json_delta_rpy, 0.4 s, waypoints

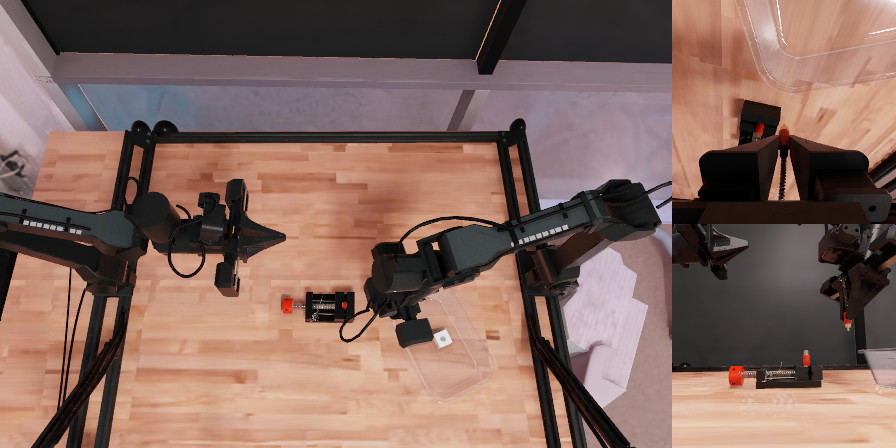R 355 78 115, 38 9 -92, -24 97 0, 10. Camera 480 321 1035, -4 -41 -91, -100 1 4

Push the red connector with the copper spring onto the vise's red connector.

{"arm": {"position": {"x": 59.6, "y": -20.1, "z": -13.5}, "rotation": {"roll": 0.1, "pitch": -0.2, "yaw": -5.9}, "grip": 0.00}}
